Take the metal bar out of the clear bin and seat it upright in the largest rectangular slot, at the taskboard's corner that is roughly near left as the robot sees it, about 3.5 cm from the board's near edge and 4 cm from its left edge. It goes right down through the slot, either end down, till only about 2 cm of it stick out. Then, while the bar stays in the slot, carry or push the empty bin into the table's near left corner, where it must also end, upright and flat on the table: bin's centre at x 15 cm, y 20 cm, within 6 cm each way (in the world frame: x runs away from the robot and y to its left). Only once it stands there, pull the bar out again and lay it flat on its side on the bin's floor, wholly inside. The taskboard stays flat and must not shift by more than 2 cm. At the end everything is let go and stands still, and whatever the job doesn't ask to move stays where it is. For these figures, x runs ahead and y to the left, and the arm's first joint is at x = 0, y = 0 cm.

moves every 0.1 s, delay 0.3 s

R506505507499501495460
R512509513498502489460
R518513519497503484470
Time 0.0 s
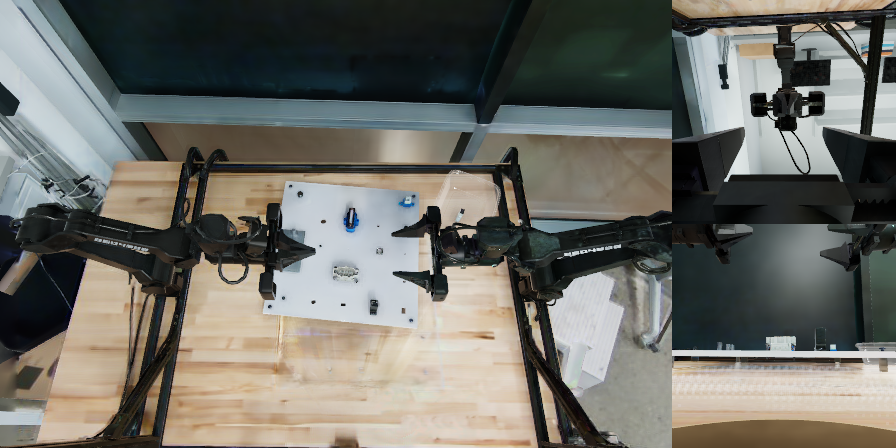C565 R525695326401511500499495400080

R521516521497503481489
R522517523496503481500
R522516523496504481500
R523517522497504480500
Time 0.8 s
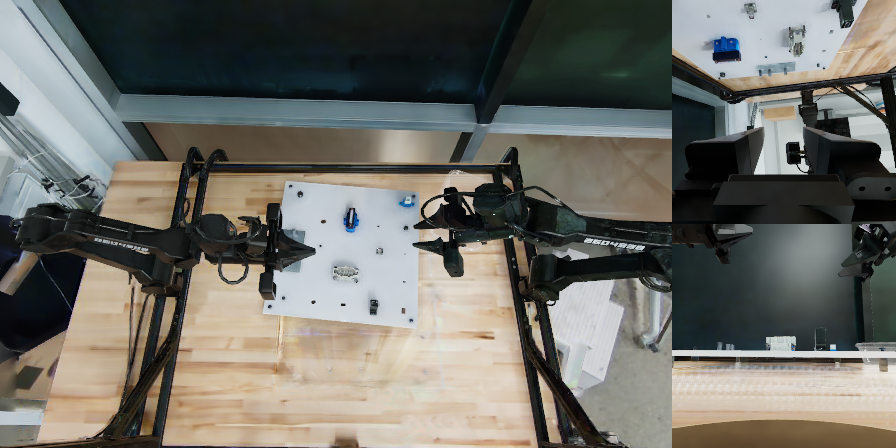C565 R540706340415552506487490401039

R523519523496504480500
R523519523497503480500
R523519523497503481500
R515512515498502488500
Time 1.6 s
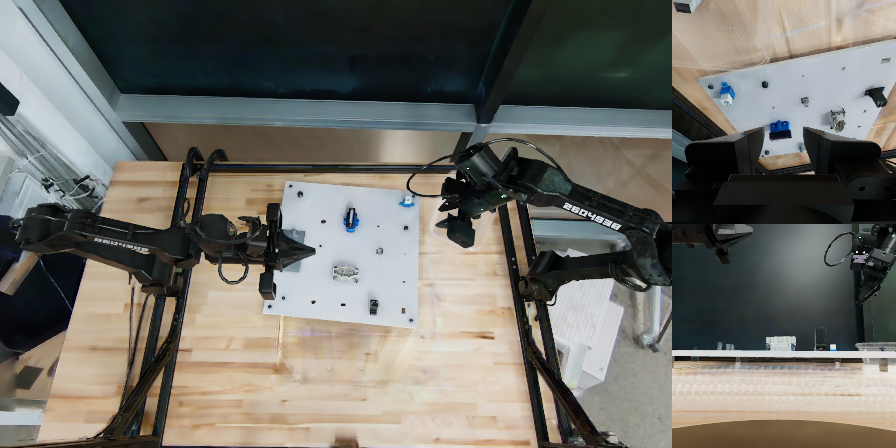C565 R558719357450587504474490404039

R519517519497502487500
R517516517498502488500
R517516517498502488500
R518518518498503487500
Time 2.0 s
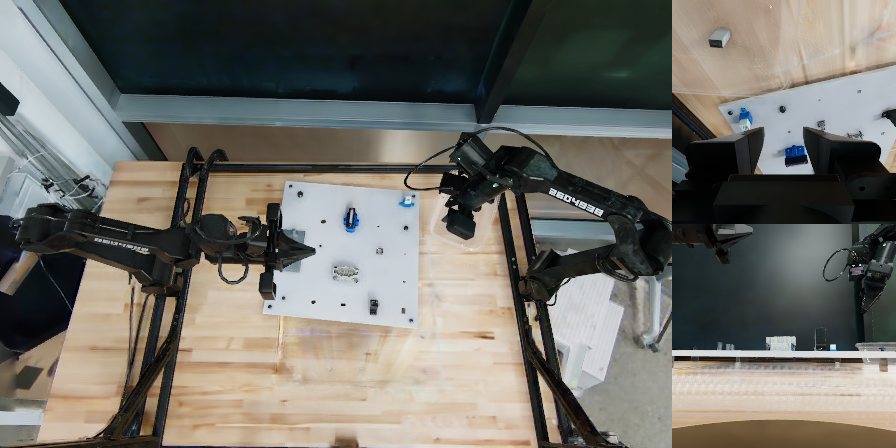C565 R565725363466594502469491405039

R519518519498503487500
R510510510499501493500
R507509507499501495500
R509510508499501494500
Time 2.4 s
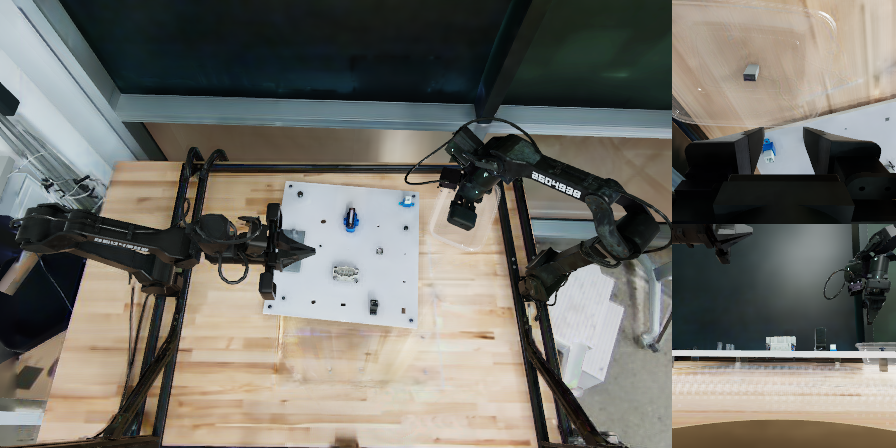C565 R573732370484599500465494407039

R510510509499501494500
R508508508499501495500
R506506506499501496500
R504505505
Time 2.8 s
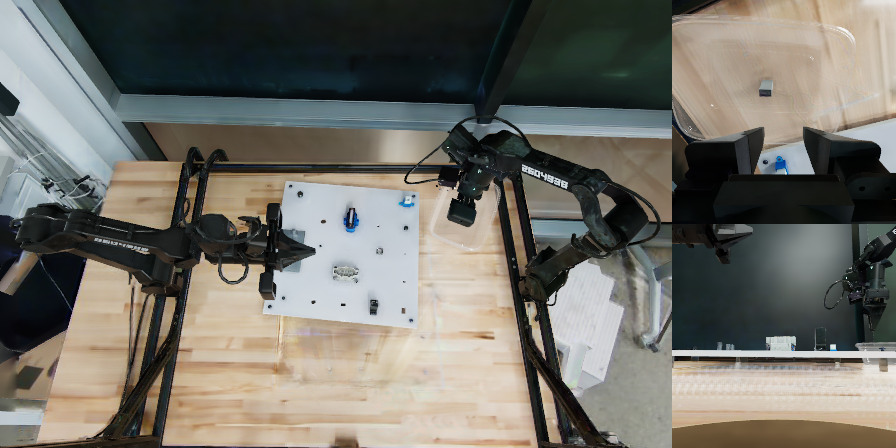C565 R576736374493600498463496407039

R504504504500500498500
R504504503499500498500
R504504503500500497500
R503504503
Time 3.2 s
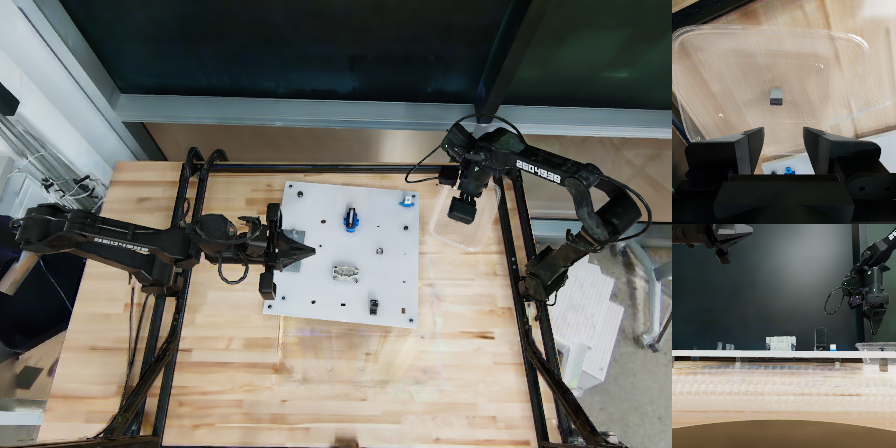C565 R579738376497600497462496407039

R503504503500501498500
R502502502
hold
hold
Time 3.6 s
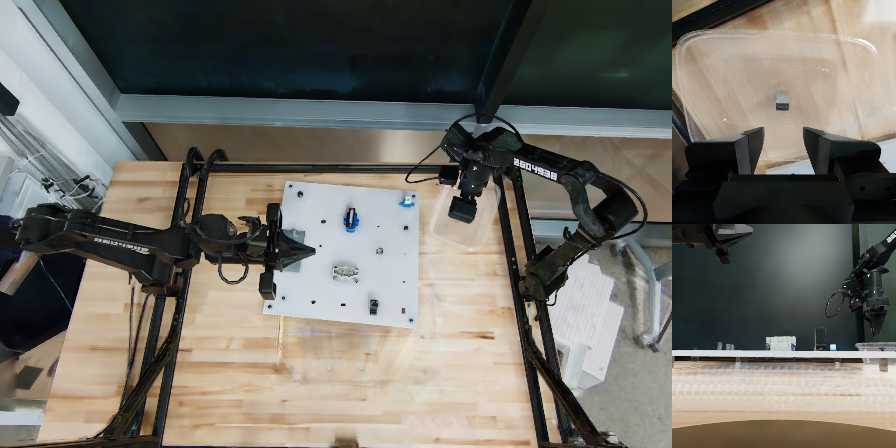C565 R580740377501600497462498407039

hold
R504510498
R507518497
R509520496
R505512498
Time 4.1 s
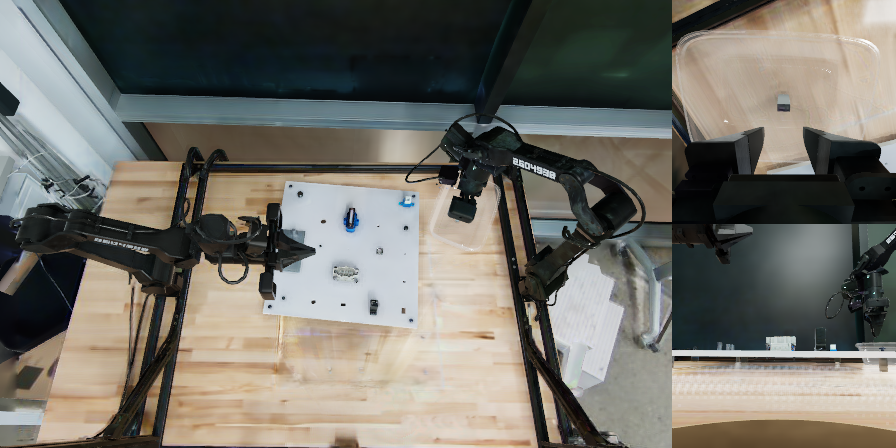C565 R580741377501600497462497408039

R502509499
R500510500
R501510499
R501508499
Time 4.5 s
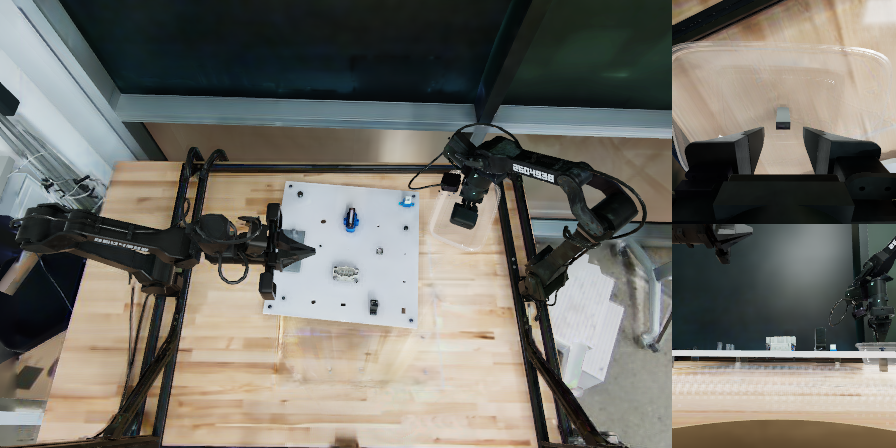C565 R583747376501600497461497408039

R501507499
R500507500
R500506500
R501506500
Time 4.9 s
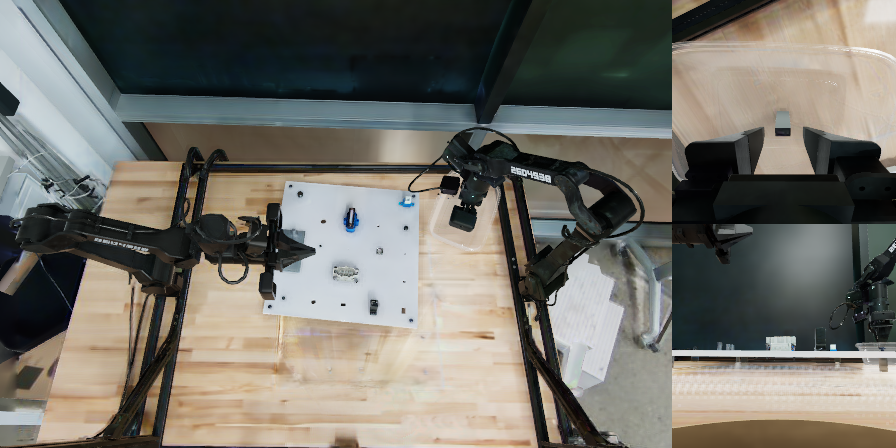C565 R583750376501600497461497408039

R501505500
R501503500
hold
hold
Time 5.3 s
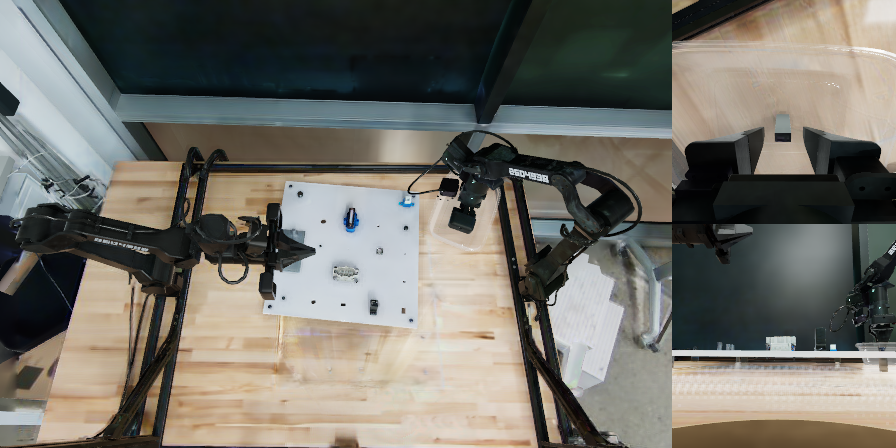C565 R583752376501600497461497408039

hold
R500500500500500500461
R500500499500499500461
R500500500500500500474
R500500499500500500486
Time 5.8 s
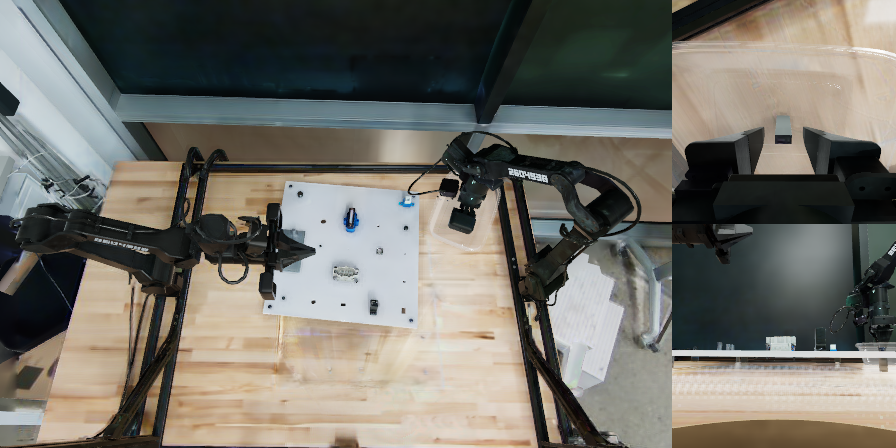C565 R584753376501600497461497408033

R500500500500500500485
R500500500500500500485
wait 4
R500484500
R500468500
R498452498
R497446495500499500490
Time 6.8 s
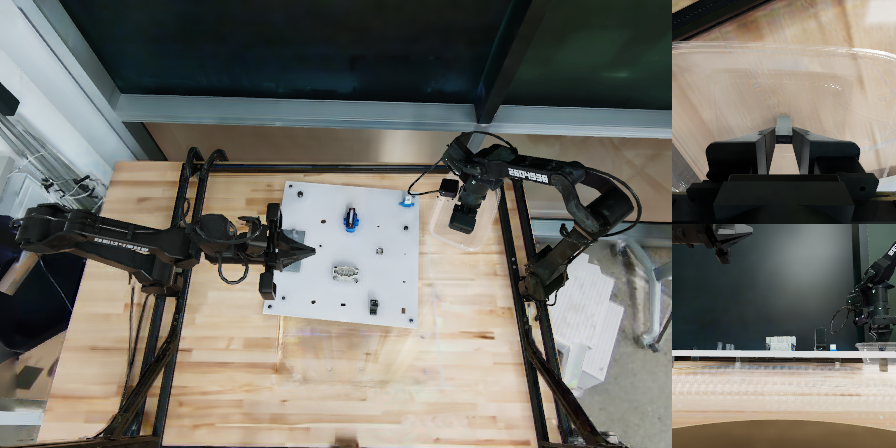C565 R584753376501600497462498408016

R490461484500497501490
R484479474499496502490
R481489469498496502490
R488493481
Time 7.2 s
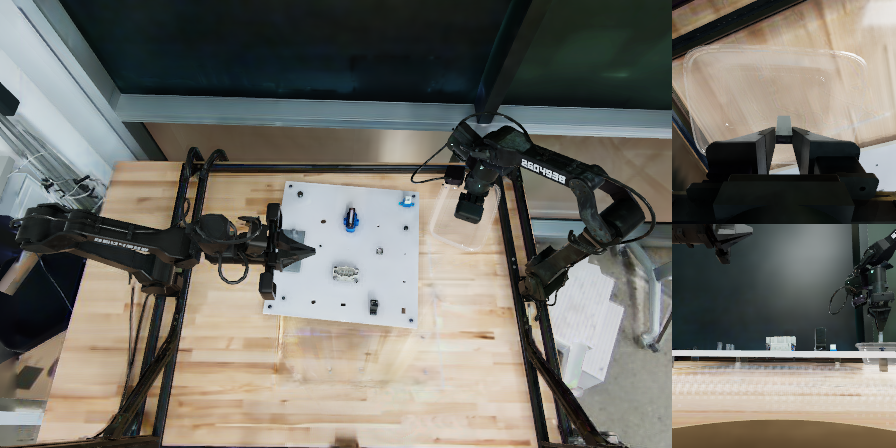C565 R582735375501600497463498407015

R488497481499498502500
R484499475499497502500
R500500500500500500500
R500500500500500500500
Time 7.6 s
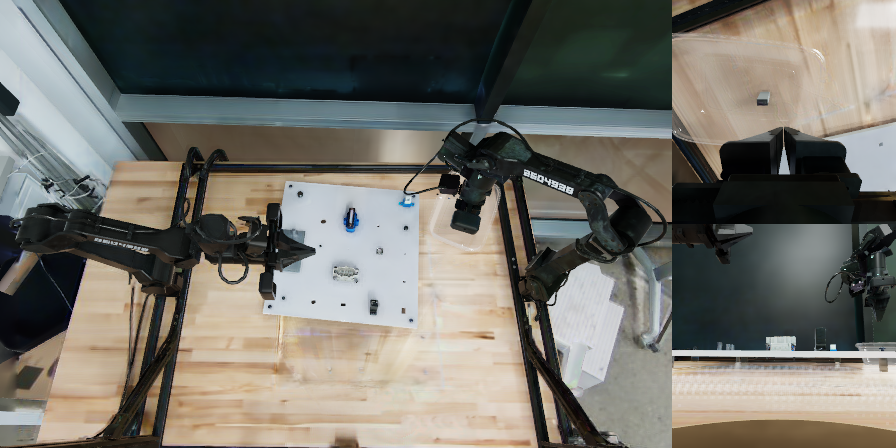C565 R576730365499600495467495406000

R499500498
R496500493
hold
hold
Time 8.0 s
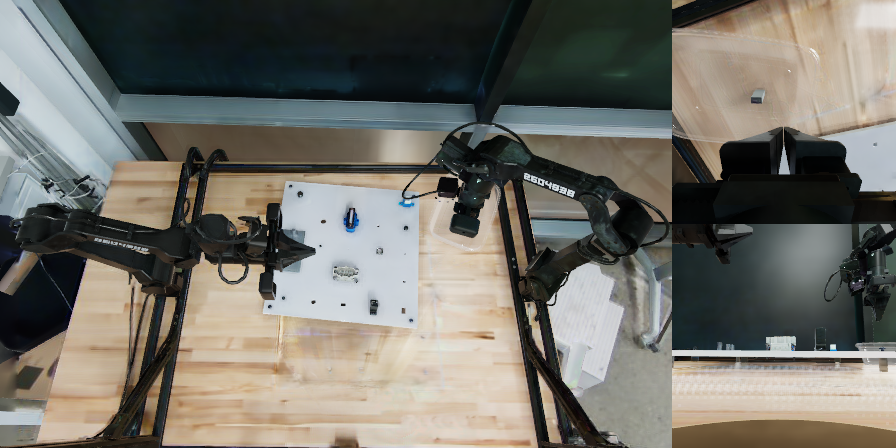C565 R575730362499600495469495405000

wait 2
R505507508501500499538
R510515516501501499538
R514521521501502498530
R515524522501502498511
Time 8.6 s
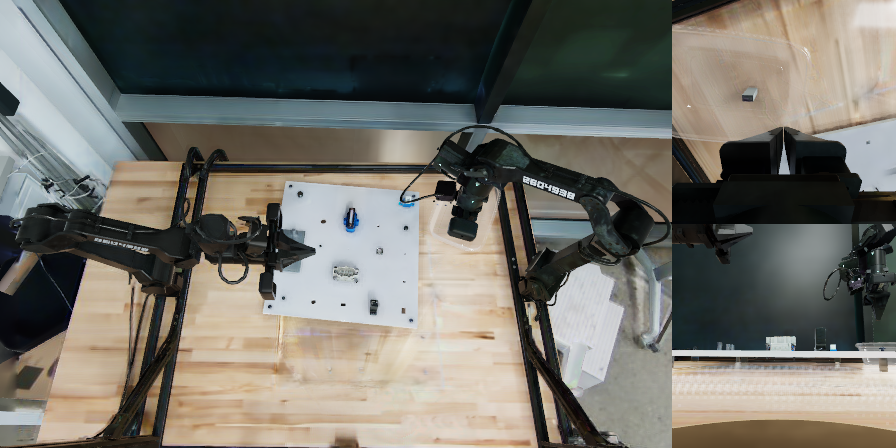C565 R574731362498600495469494405004

R512519517
R507519510501501499500
R503520505
R502520503
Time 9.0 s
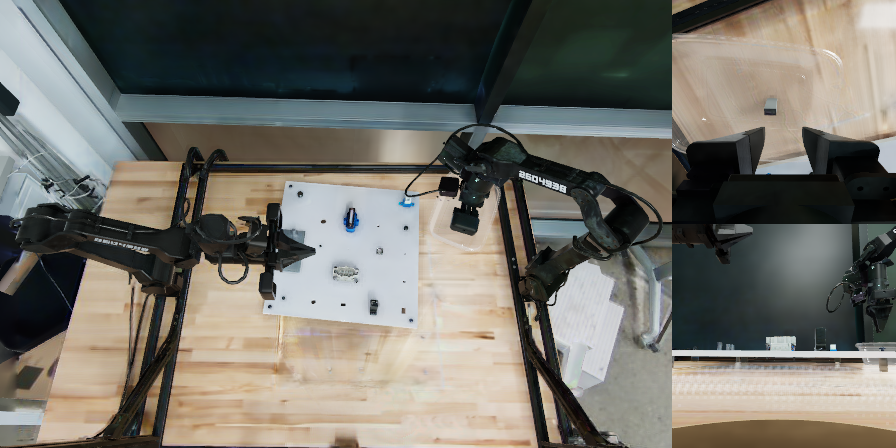C565 R579738369500600496467497406038

R502516503
R501509502
R500507501
R500508500
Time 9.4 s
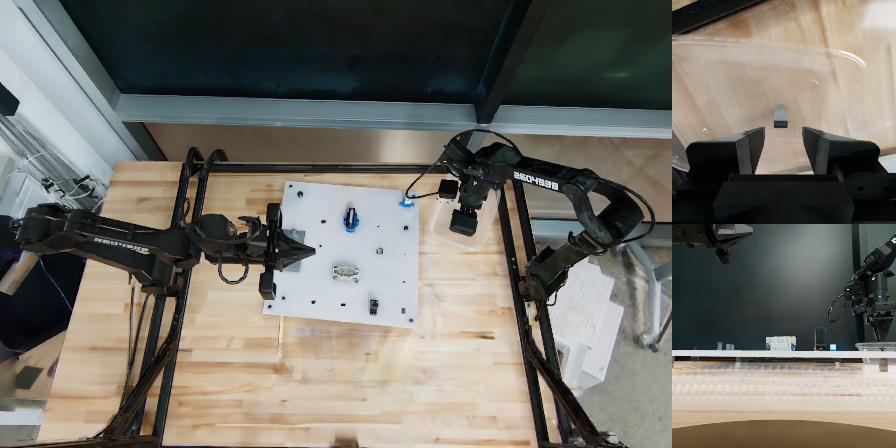C565 R581746371501600497466497406038

R500509500
R500507500
R500506500
R500506500
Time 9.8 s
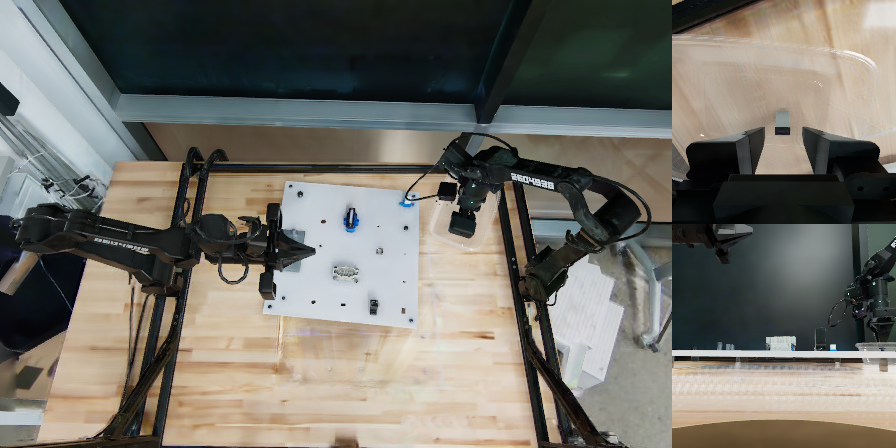C565 R581749372501600497466497406038

R500506500
R500505500
R500503500
hold
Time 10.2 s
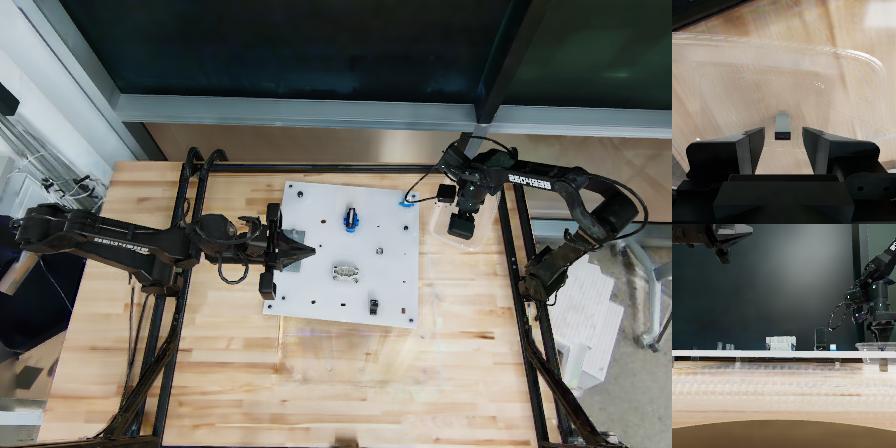C565 R581752372501600497466497406038

hold
hold
R500500500500500500462
R501500500500500500462
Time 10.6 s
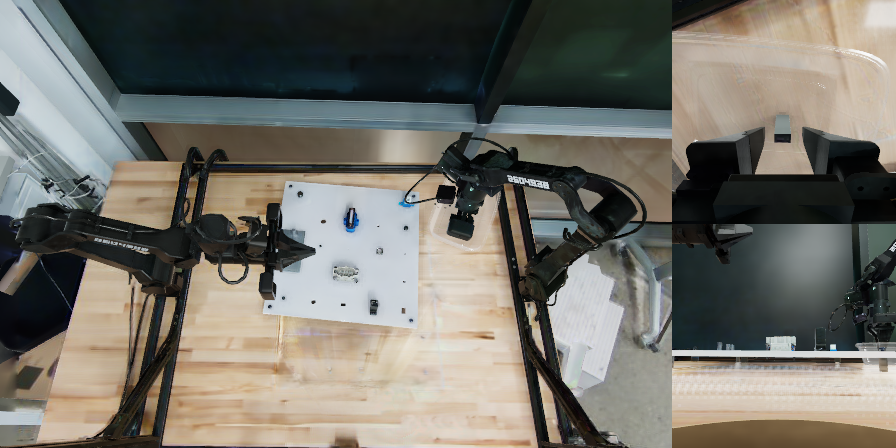C565 R581752372501600497466497406038

R500500500500500500474
R500501500500500499485
R500501500500500500485
R501500500500500500485
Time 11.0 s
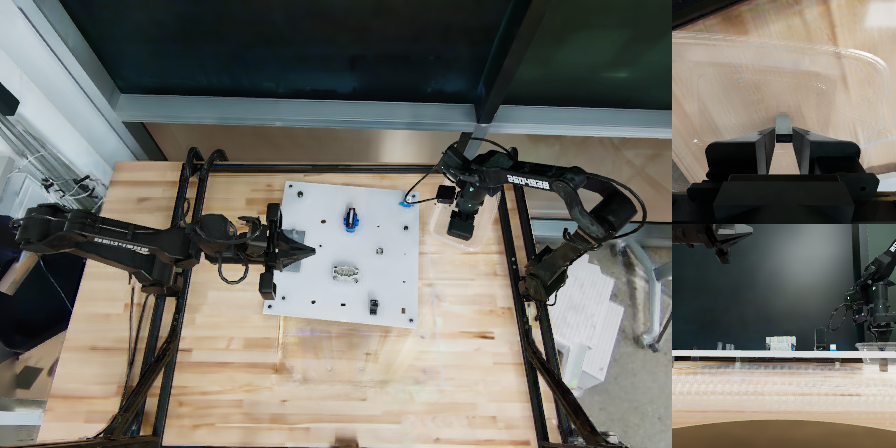C565 R581753372501600497466497406016

hold
hold
hold
hold
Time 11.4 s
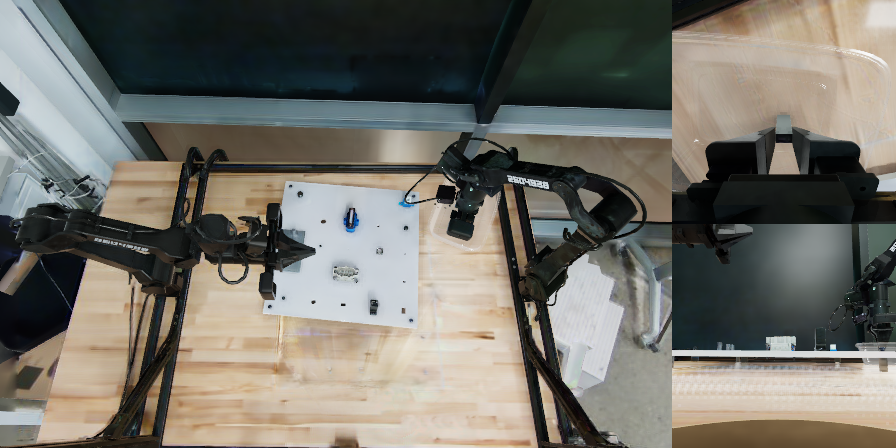C565 R581753372501600497466498406016

R500485500
R500469500
R499454498
R498449497
R490461486500498501490
R484477476499497502490
R482486473499497503490
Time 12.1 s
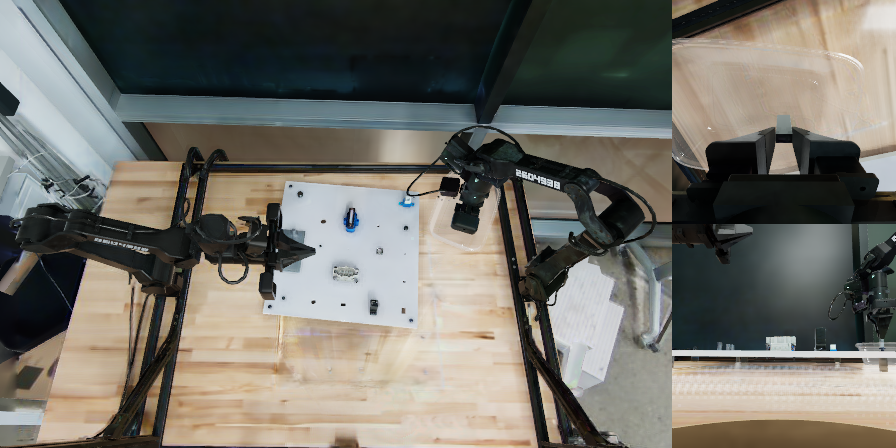C565 R581740371501600497466497406016

R482491473499497503490
R480496470499496503490
R480499469498496502490
R480499468498496502490
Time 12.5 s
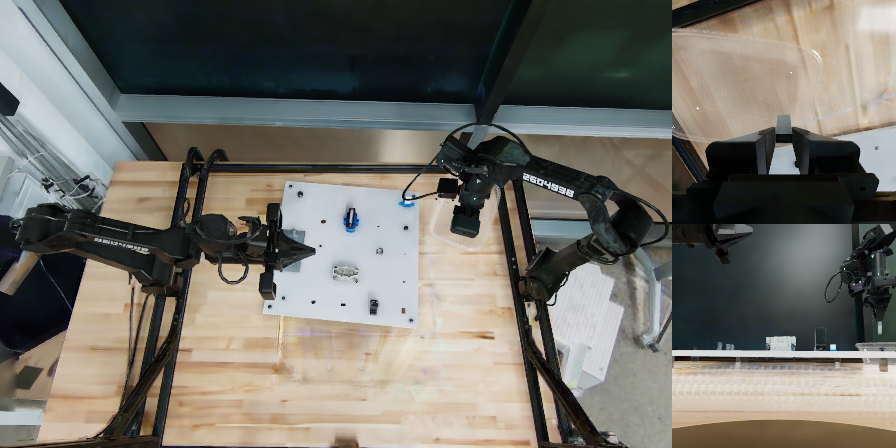C565 R575731363499600496470496405016

R479500469499496503490
R479500469499497503490
R480501469499497503490
R480502468499496503490
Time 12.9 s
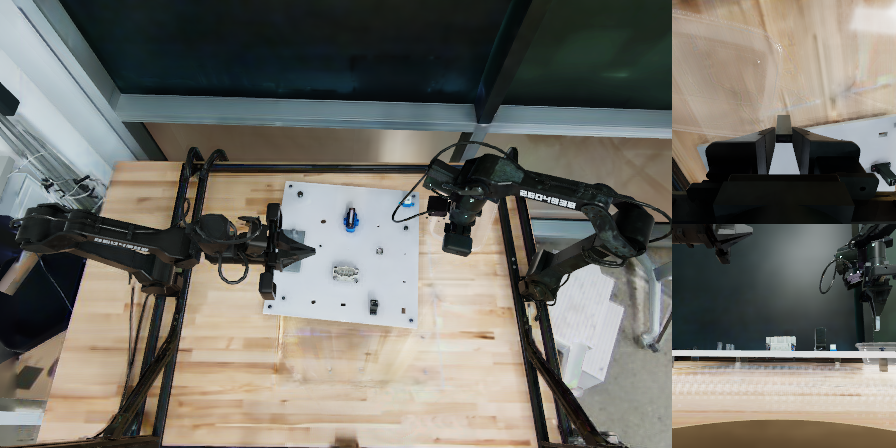C565 R567730351497600494476493403016

R479503468498496503490
R479504468498496502490
R479504469498497502490
R480505469499497503490
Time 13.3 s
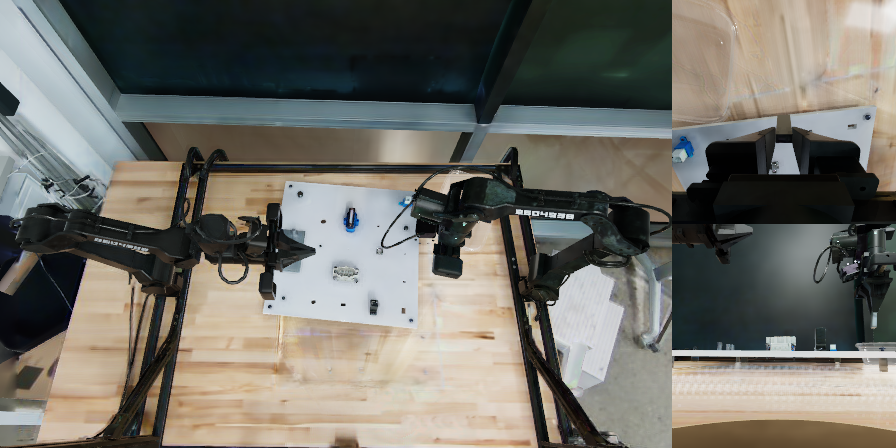C565 R559731338493600492481491402016

R480507469499497503490
R480509470499497502490
R482508473499497502490
R487505482499498502490
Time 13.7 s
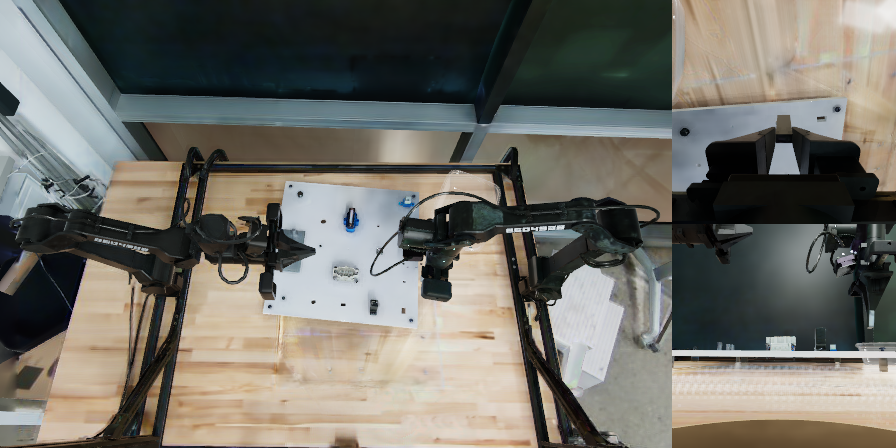C565 R551733326491599490486489402016

R491507488
R493511490
R494511490499499501490
R495509493
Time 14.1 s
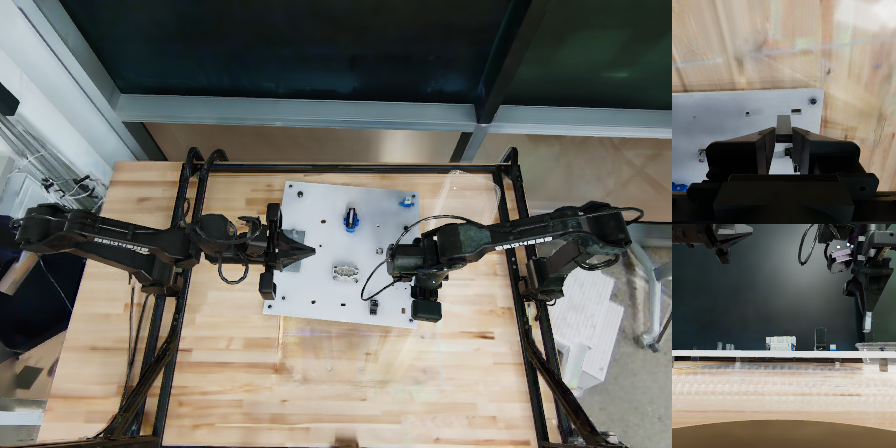C565 R545737317489599489490488401016

R495507494
R496506495
R497504496
R497504497
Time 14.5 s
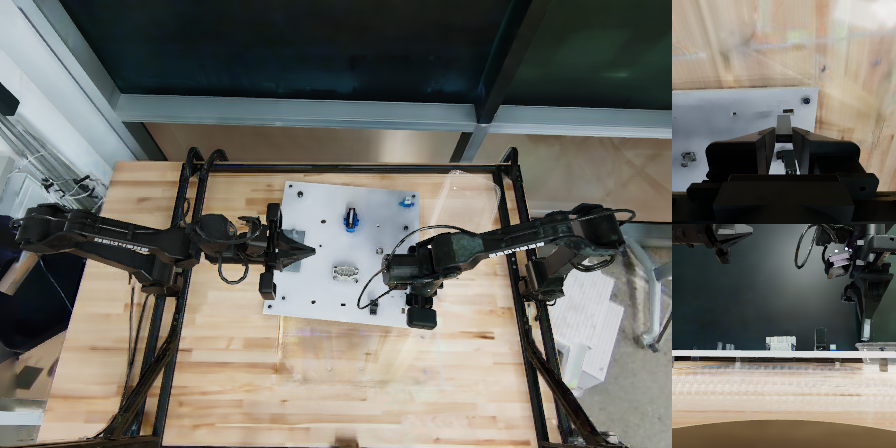C565 R543741313489599488491487401016

R497504496
R497504496
R498503497
R499502499
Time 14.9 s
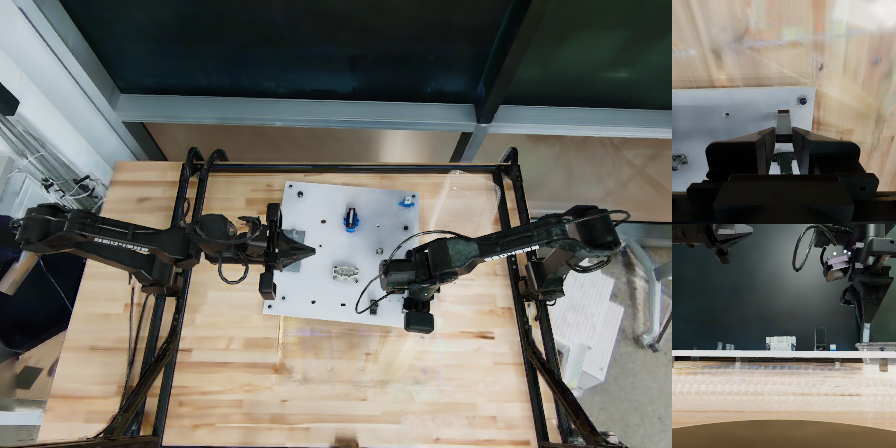C565 R542743312489599488491487401016

hold
hold
hold
hold
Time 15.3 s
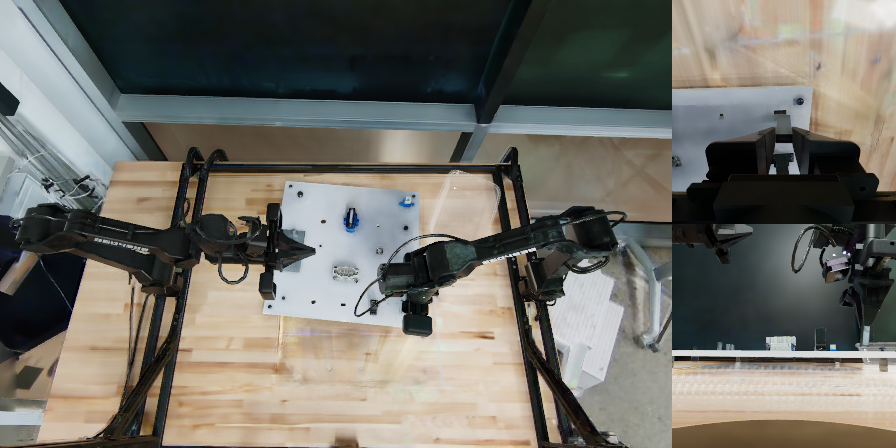C565 R541744311489599488491487401016

R499502500
R498504499
R499505499
R500505500
R500505500
R500505500
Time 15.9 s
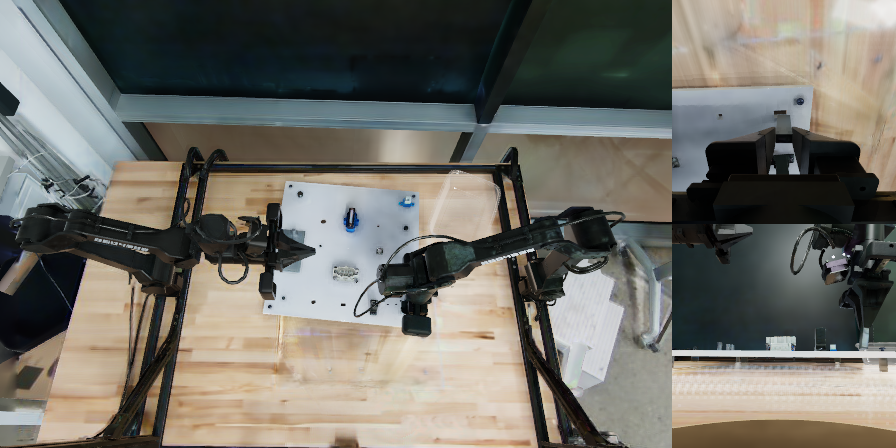C565 R541745310489599488491487401016

R500500500
R500500500
R500500500
R500499500
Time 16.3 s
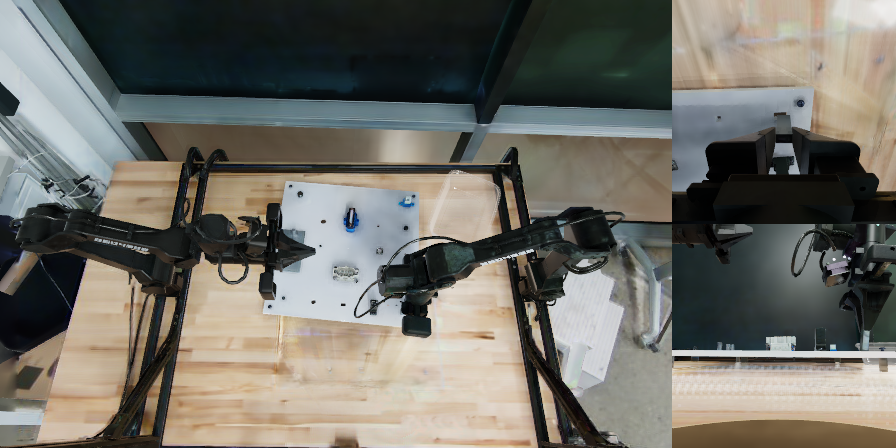C565 R541746310488599488491487401016

R501499500
hold
R502500502
R503500503500499501490
R503500504
R503501504
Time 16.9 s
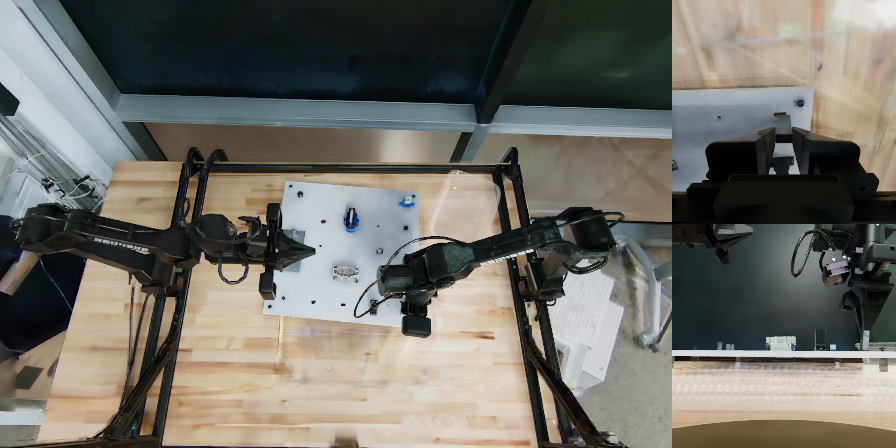C565 R541746311489599488491487401016

R504501504
R504501505
R502501503503500495490
R500502500507500492490
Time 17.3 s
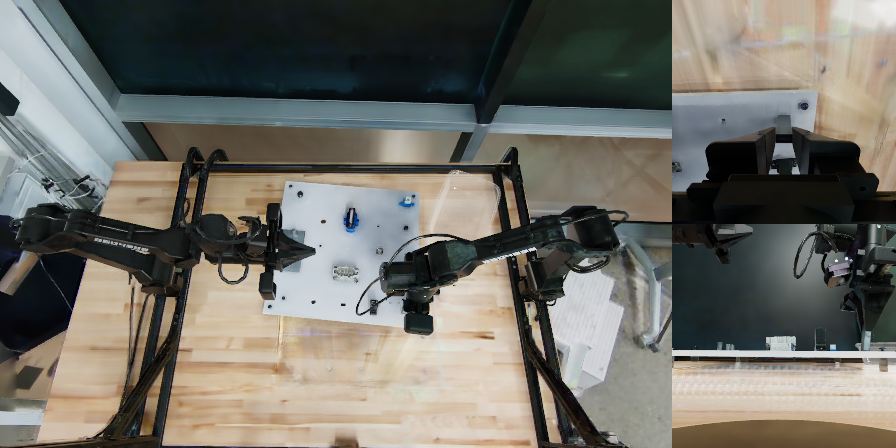C565 R542746312487598487491486401016

R497502499508501492490
R498503498507501493490
R497503498505500493490
R498504499503500496490
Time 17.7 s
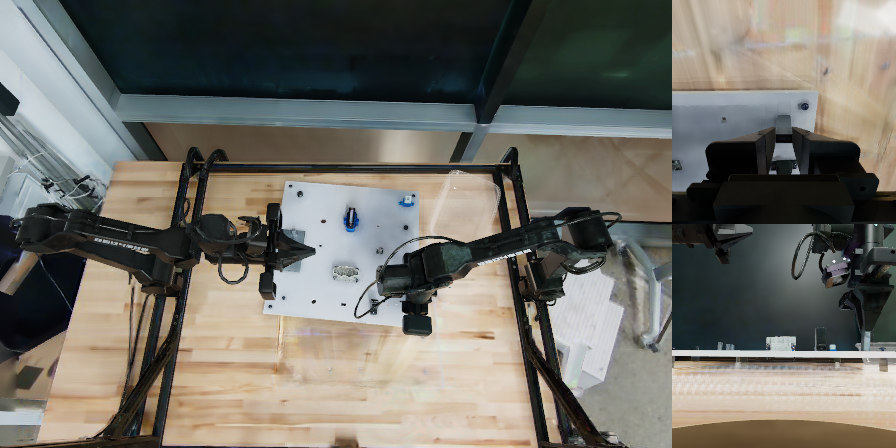C565 R542746312493599492492491401016

R499505499
R500506499
R500506499
R500506500
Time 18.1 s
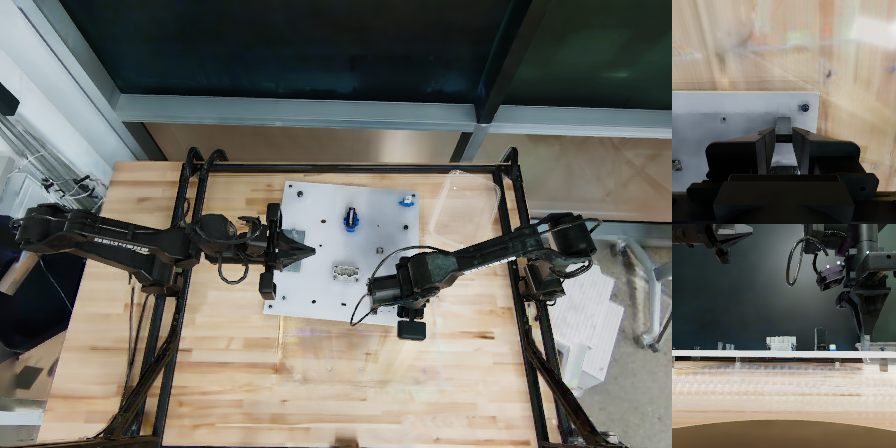C565 R541748311501600498491498400016

R499505500
R500506500
R500506500
R500506500
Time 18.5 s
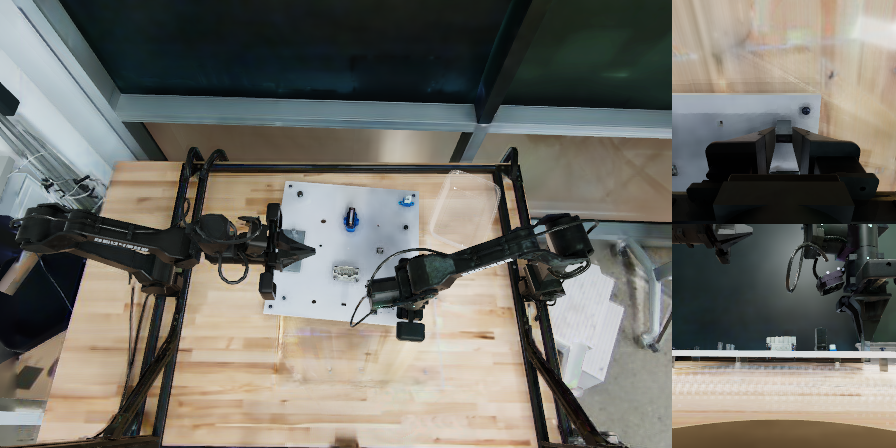C565 R541750311501600498490498400016

R500504500
R500502500
hold
hold
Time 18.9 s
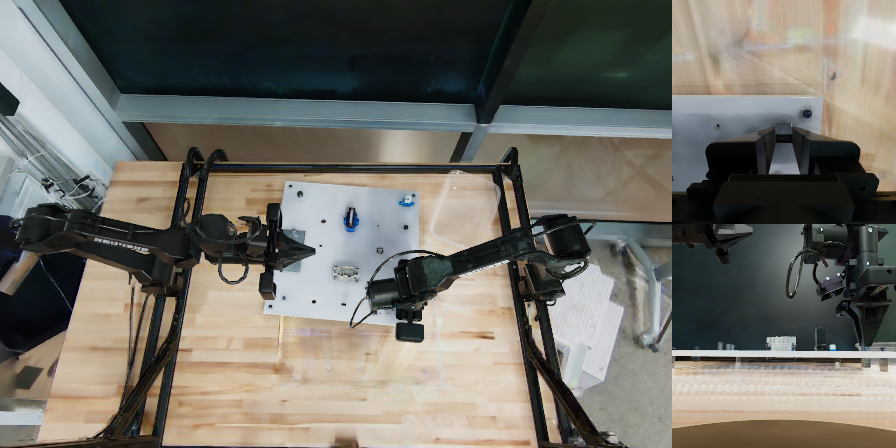C565 R541753311501600498490498400016

hold
R500499500500500500533
R500499500500500500533
R500484500500500500528
R501470500500500500509
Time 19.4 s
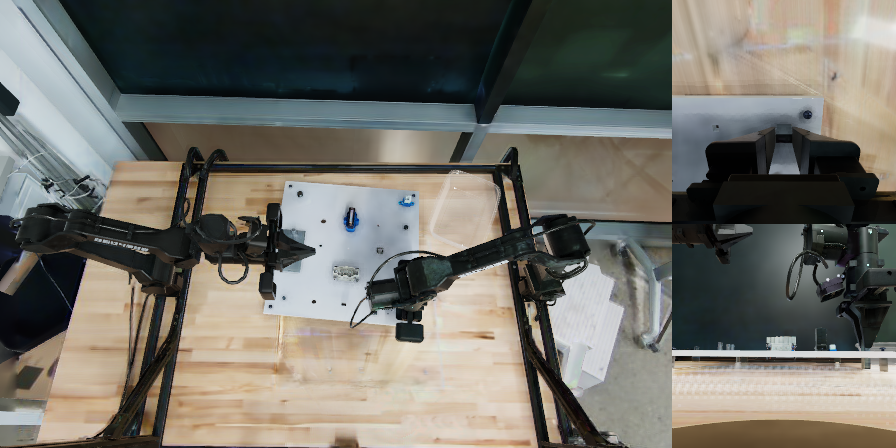C565 R541753311501600498490498400016

R510463512504503500500
R520465524507506498500
R523478530509508497500
R524492530509508497500
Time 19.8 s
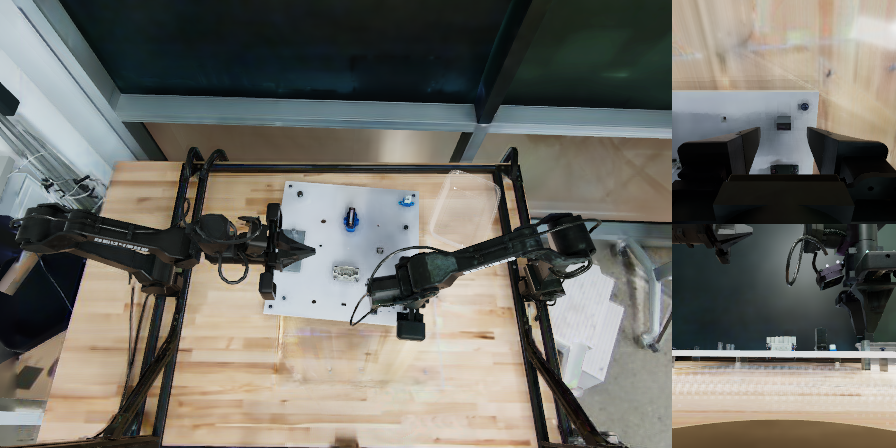C565 R542745312501600499490499400047

R524499529509508497500
R524499529509508498500
R524499530510508498500
R524500530510508498500
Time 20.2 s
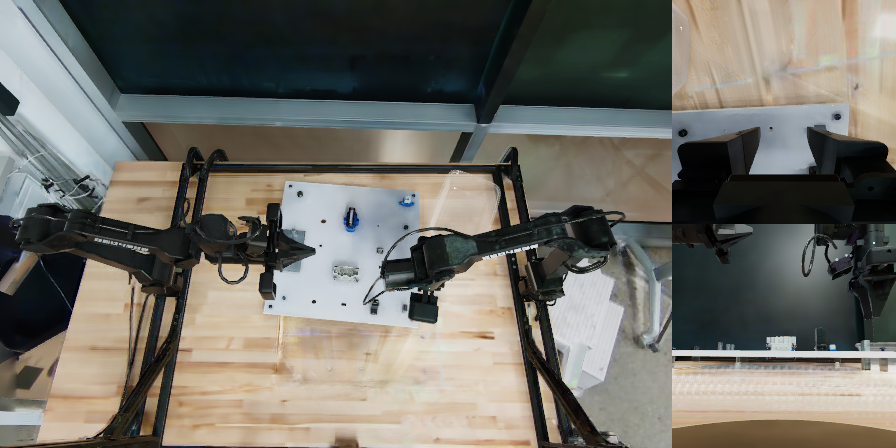C565 R550738323505599510480511403047

R524500529509508497500
R524501529508508497500
R522502526508507498500
R515502518506504499500
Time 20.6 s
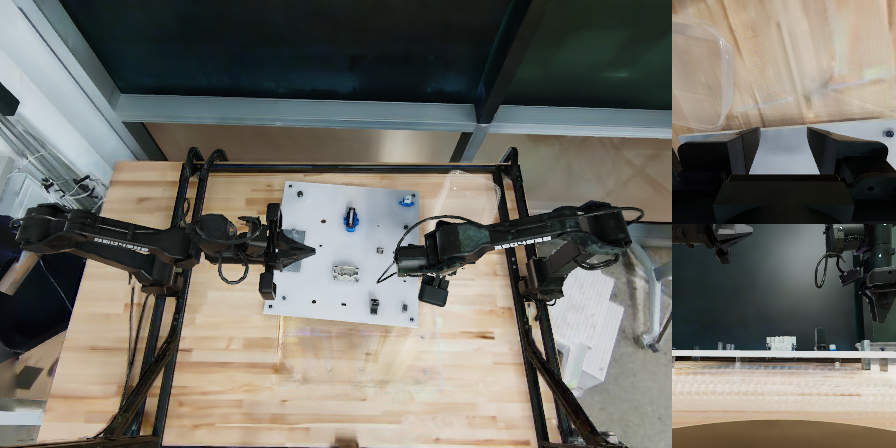C565 R560737335510597523470524408047

R511504513503502499500
R509506512502502499500
R509507511502502499500
R508506509
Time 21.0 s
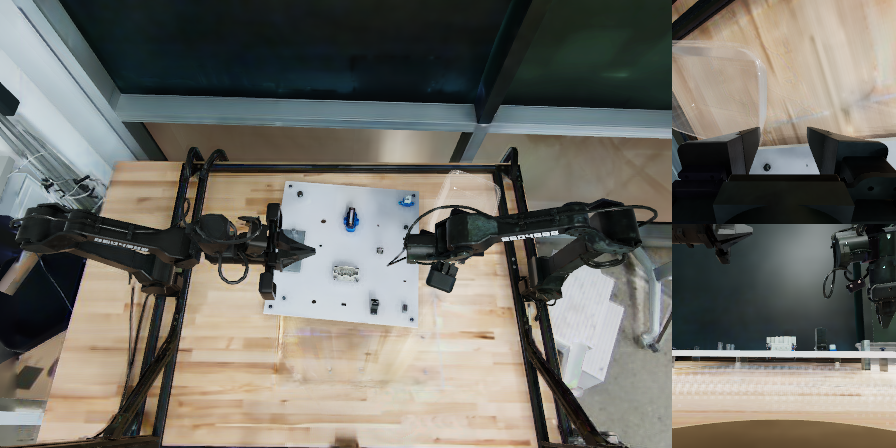C565 R567738343514594530464533413047

R506505507501501500500
R505504506
R504503505501501500500
R504502505
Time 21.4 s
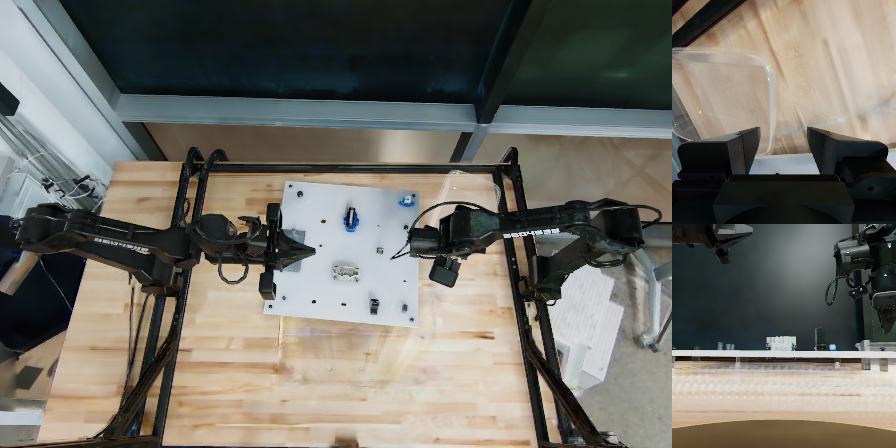C565 R571740347516593532462536415047

R504502504501501500500
R504503504
R503503504501501499500
R501501502
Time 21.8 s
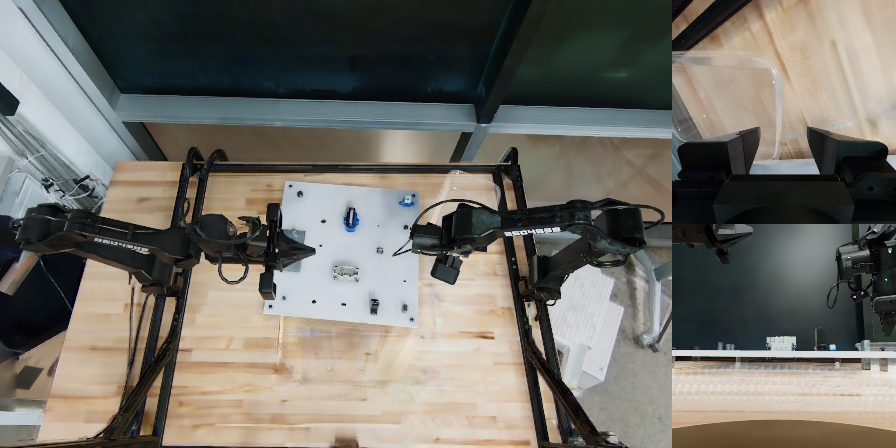C565 R572741350516593533461537415047

hold
hold
hold
hold
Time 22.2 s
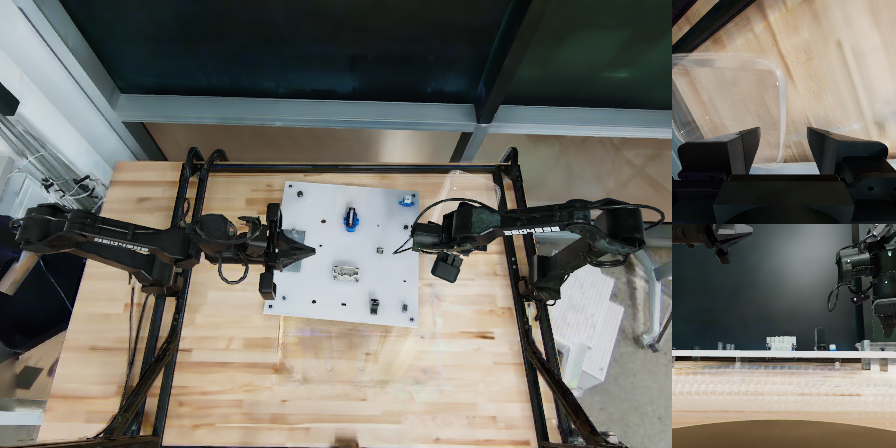C565 R573742351517593534461538416047

R502508504
R503515506
R503517506
R501510504
R502508503
R501507503
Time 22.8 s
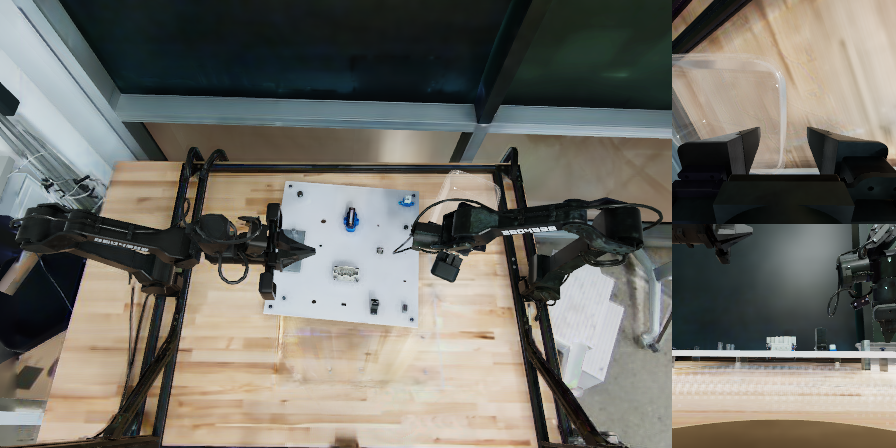C565 R574746352517593533460538416047

R502508503
R501507503
R501506502
R501506502
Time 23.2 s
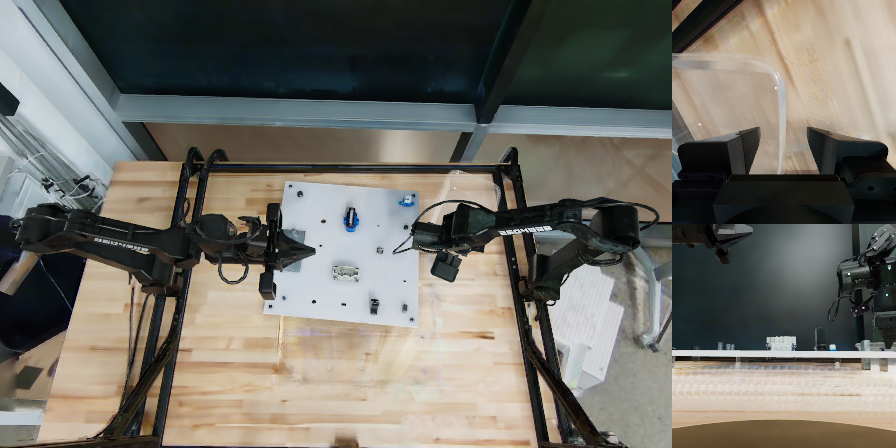C565 R574749353517593533460538416047

R502506502
R501505502
R500502501
hold
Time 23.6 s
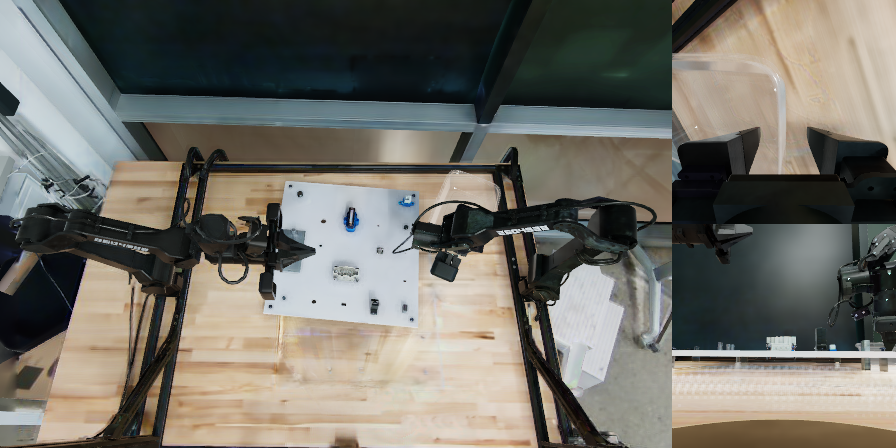C565 R575752354517593533460538416047

hold
hold
R500500500500500500460
R500500500500500500460
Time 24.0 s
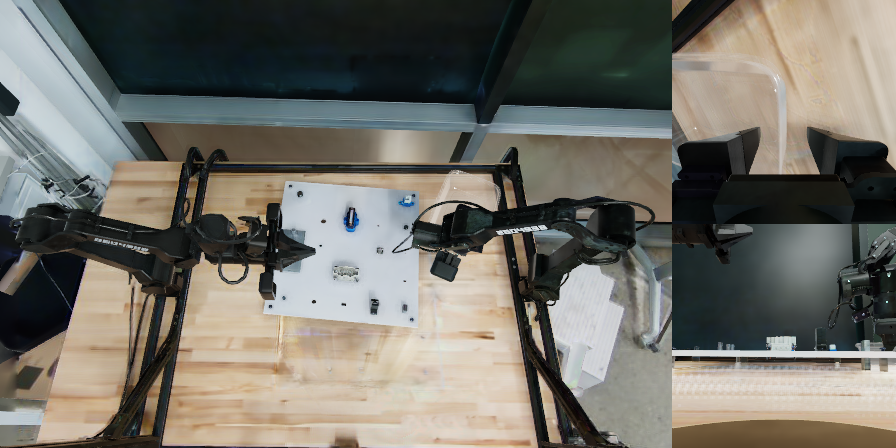C565 R575752355517593533460537416047

R500500500500500500464
R500500500500500500484
R500500500500500500495
R500500500500500501495
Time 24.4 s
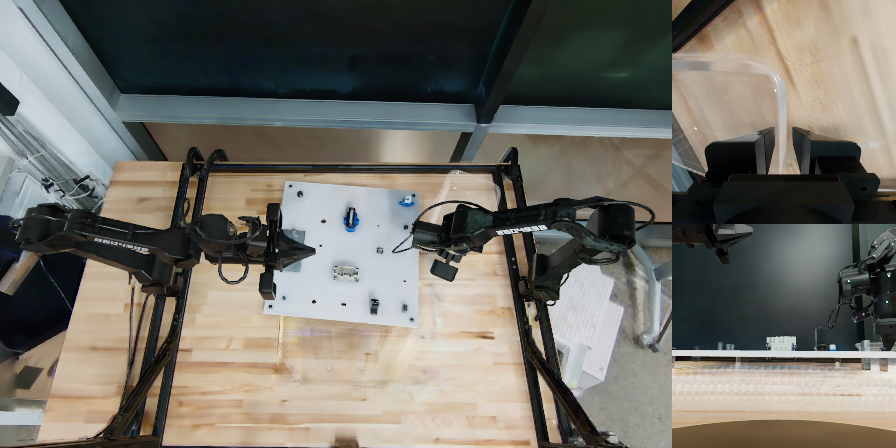C565 R575752355517593533460538416011

R500500500500500501495
hold
hold
hold
hold
